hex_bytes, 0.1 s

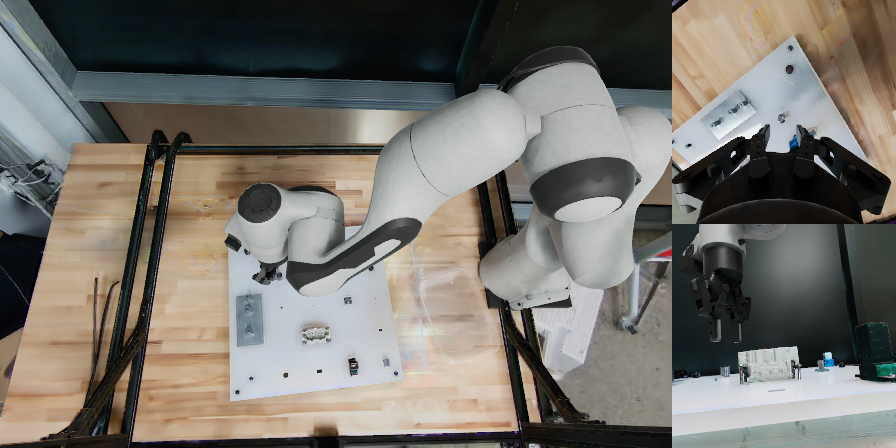R -96 928 303, 0 100 1, 49 -1 87, 42. Camera 1041, 3 91 40, 100 -4 0

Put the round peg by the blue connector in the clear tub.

7F97FE7FF800800800815
